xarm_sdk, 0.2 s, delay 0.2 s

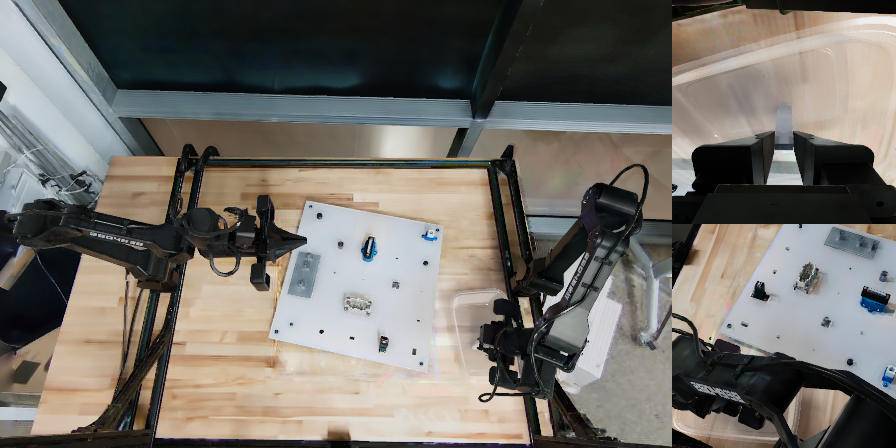R 132 152 49, 40 -11 -91, 19 98 -3, 16. Camera 464 310 1042, 1 -42 -91, -100 -2 -1
arm.set_servo_cartesian([132.5, 151.5, 49.1, -178.0, 24.4, 169.7])
arm.set_gripper_position(168)

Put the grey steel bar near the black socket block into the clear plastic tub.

arm.set_servo_cartesian([132.8, 152.1, 57.9, -178.2, 24.5, 169.6])
arm.set_gripper_position(386)
